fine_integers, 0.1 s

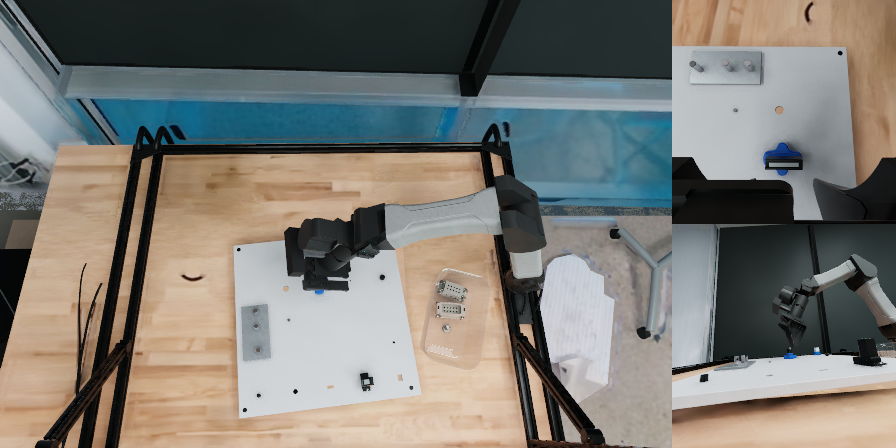R 446 0 84, 46 5 -89, 11 -99 0, 68. Camera 446 308 1057, -2 -40 -92, -100 1 1
44618,50,8404,-30206,-1715,-7401,6802

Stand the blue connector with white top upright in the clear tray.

45900,238,7468,-30102,-1703,-7929,6749
